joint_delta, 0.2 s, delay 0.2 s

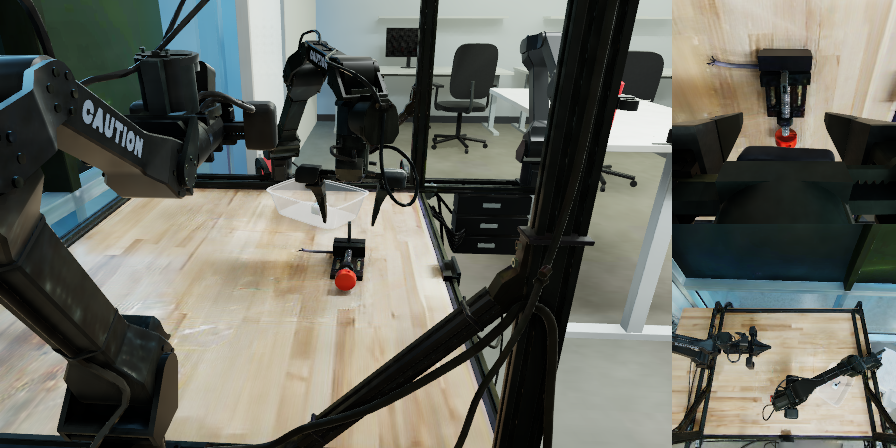R joints 24 136 128 -75 6 27, 452 186 94, 15 -3 -99, 6 100 -3, 79. Camera 1237 191 414, -92 -3 -39, -4 100 0

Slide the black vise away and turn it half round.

R495529452536479498501
